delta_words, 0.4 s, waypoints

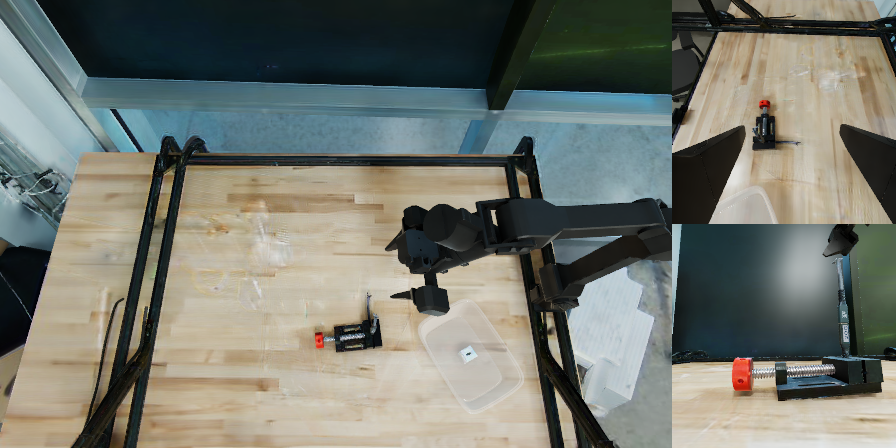R 103 792 279, -68 73 -4, -6 0 100, 86. Camera 1045, 0 90 43, 100 0 0

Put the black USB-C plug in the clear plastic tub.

R left 14 down 118 near 61 tipaway 2 ccw 6 tipright 20
